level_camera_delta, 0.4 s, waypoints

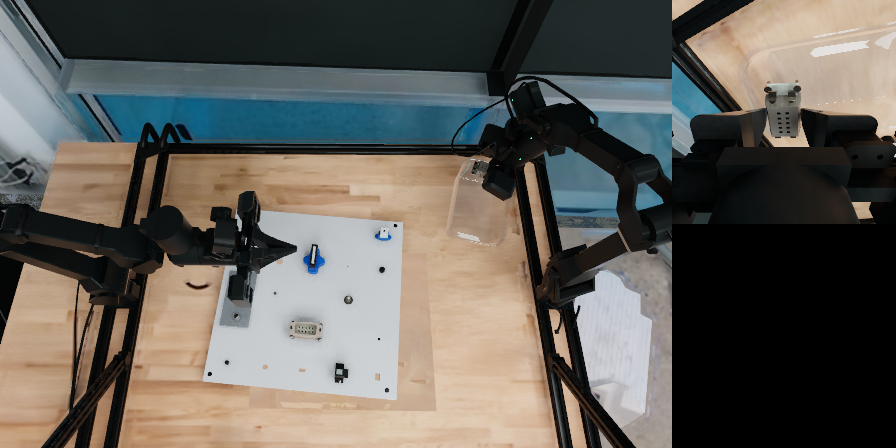R 352 940 571, -27 95 16, -42 3 -91, 34. Camera 1028, 0 91 42, 100 0 0

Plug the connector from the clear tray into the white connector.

R503473499500500500466
